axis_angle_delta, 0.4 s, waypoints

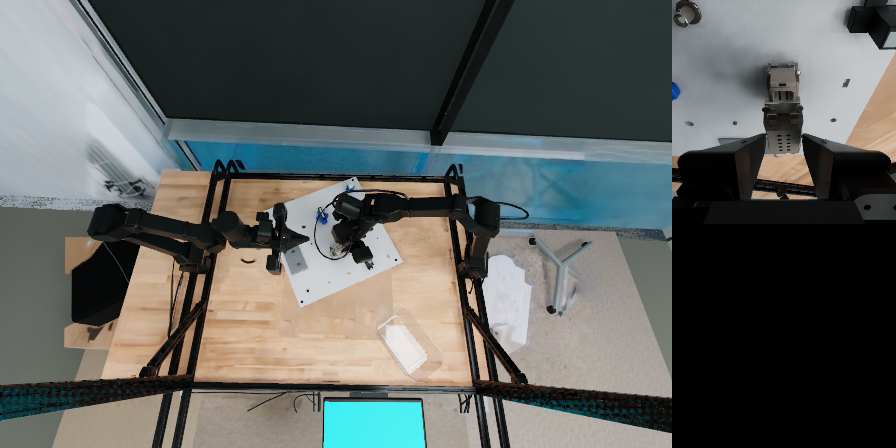R 441 -44 110, 46 21 -86, -42 91 1, 33. Camera 460 311 1051, 0 -42 -91, -100 -3 1

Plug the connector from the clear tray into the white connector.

position: 0.0 0.0 -1.0; rotation: 0.05 0.06 -1.00 0.5; gripper: 0.0
